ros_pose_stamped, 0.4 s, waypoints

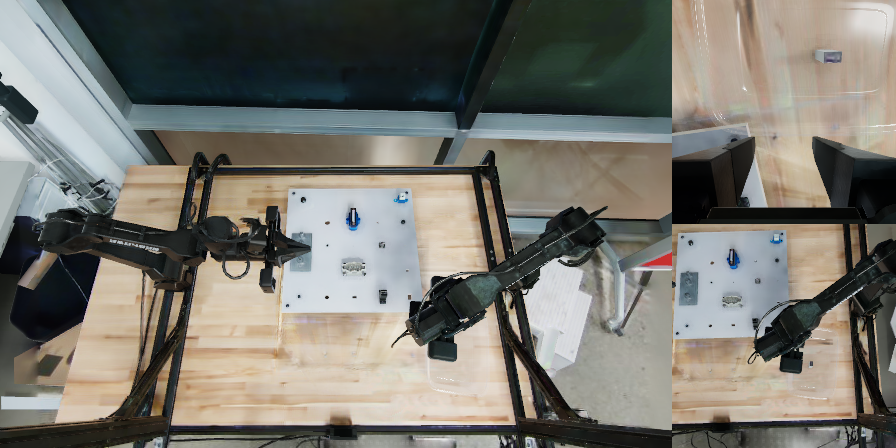R 233 134 104, 0 0 -100, 14 99 0, 45. Camera 477 301 1030, 0 -43 -90, -100 0 0
pose: {position: {x: 0.2333, y: 0.1336, z: 0.1044}, orientation: {x: 0.072, y: 0.997, z: 0.002, w: 0.001}}
gripper: {position: 0.0454}

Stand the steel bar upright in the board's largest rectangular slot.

pose: {position: {x: 0.1828, y: 0.1818, z: 0.0717}, orientation: {x: 0.057, y: 0.998, z: 0.001, w: -0.002}}
gripper: {position: 0.0448}
